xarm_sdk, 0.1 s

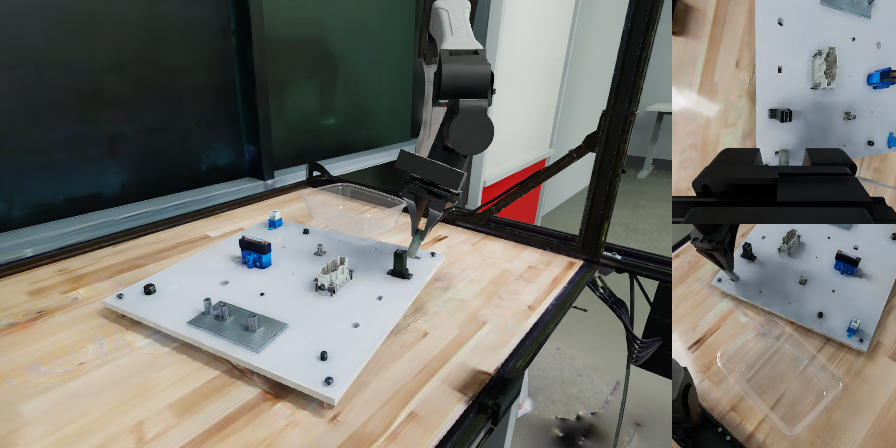R 278 156 75, 31 -18 -94, 23 -94 26, 13. Camera 853 492 345, -69 -63 -36, -68 74 0
arm.set_servo_cartesian([278.5, 156.1, 74.8, 164.7, -14.2, 17.6])
arm.set_gripper_position(155)

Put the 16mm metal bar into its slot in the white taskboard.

arm.set_servo_cartesian([272.0, 166.3, 70.0, 165.7, -13.8, 19.3])
arm.set_gripper_position(0)
